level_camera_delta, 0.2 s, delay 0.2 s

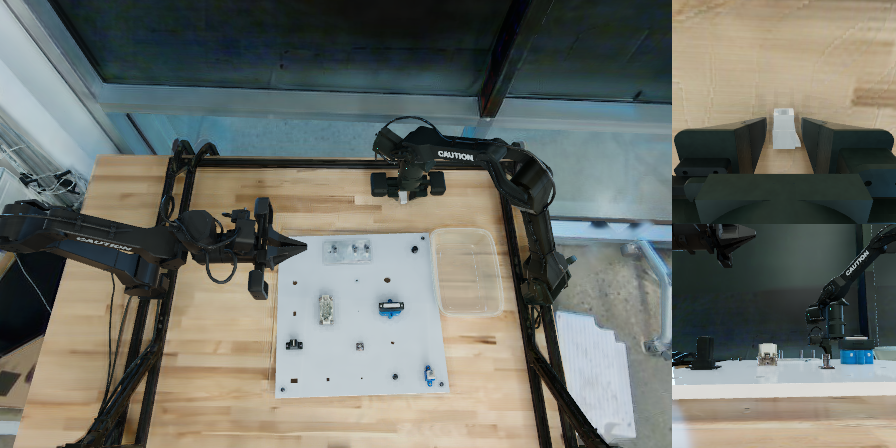R 183 1034 559, 0 100 -1, -100 0 -2, 30. Camera 1049, 0 91 42, 100 0 0

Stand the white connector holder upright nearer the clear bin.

R500498499506500501503
